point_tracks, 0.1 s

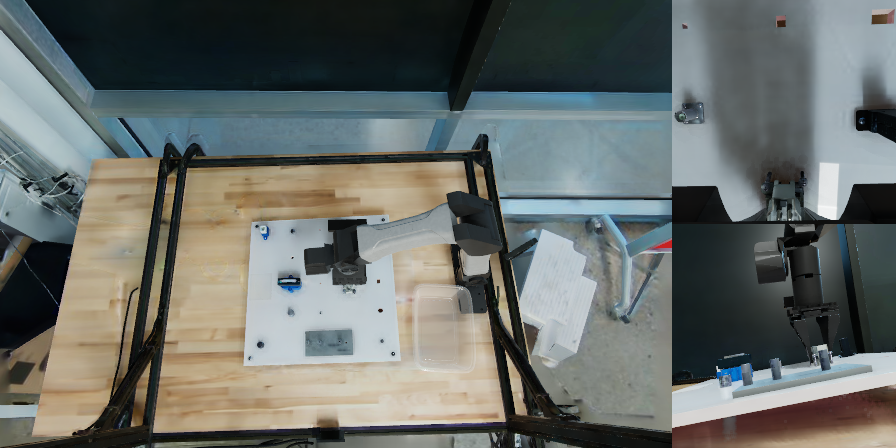R 32 151 1051, 3 19 98, 100 -2 -2, 27. Camera 1094, 0 -38 -93
0: (348.8, 280.9, 0.933)
1: (339.4, 283.5, 1.051)
2: (357.8, 283.2, 1.050)

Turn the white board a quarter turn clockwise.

0: (348.0, 283.2, 0.952)
1: (344.4, 285.0, 1.071)
2: (352.1, 285.0, 1.070)
